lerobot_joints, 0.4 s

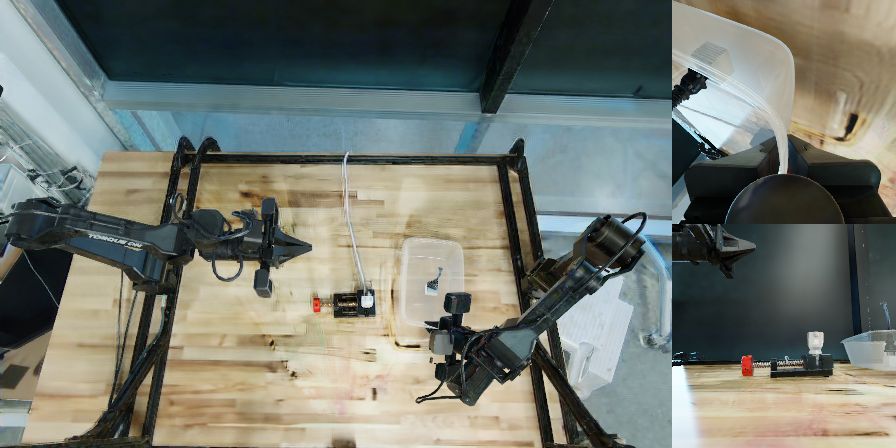R joints 46 95 48 -38 45 40, 272 105 59, 54 -45 -71, 9 87 -49, 5. Camera 477 303 1040, 1 -41 -91, -100 -2 0
{"j1.pos": 45.7, "j2.pos": 95.3, "j3.pos": 47.5, "j4.pos": -38.2, "j5.pos": 44.9, "j6.pos": 40.4, "grip.pos": 6}

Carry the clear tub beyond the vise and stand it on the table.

{"j1.pos": 42.9, "j2.pos": 90.4, "j3.pos": 59.1, "j4.pos": -51.8, "j5.pos": 44.8, "j6.pos": 36.4, "grip.pos": 0}
